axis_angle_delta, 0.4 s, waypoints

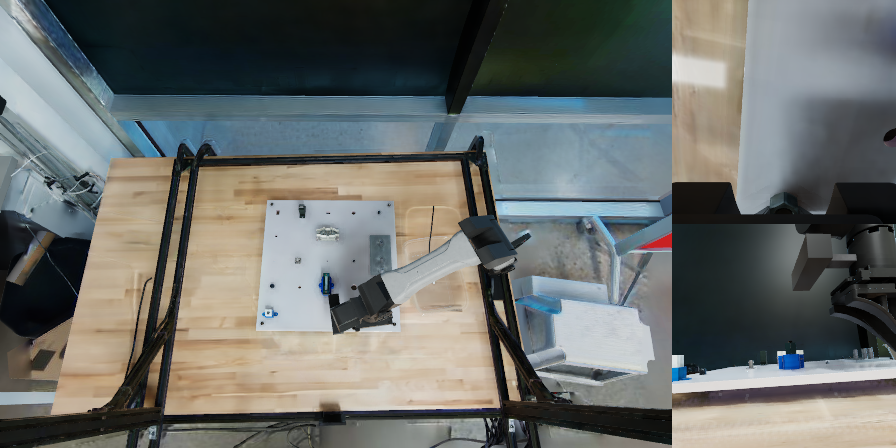R 316 139 45, 0 -1 -100, 12 -99 1, 20. Camera 439 317 1078, 0 -39 -92, -100 2 -1

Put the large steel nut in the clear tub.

position: 0.5 0.1 1.3; rotation: 0.12 0.03 0.99 5.3; gripper: 0.0
